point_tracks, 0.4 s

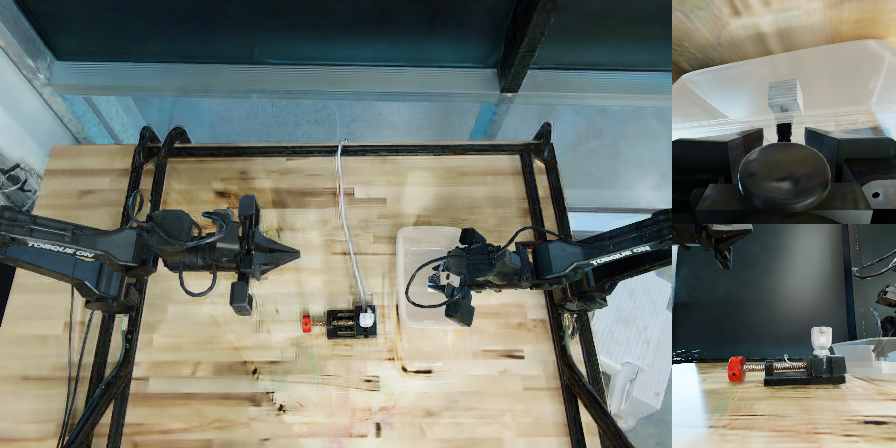R 205 111 1031, -67 12 73, -28 88 -40, 36. Camera 1031, -1 -42 -91
0: (488.7, 275.4, 0.943)
1: (439.0, 265.8, 1.042)
2: (433.6, 290.9, 1.020)

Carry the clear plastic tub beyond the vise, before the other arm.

0: (501.8, 275.0, 0.914)
1: (449.8, 262.3, 1.015)
2: (443.7, 293.2, 0.990)
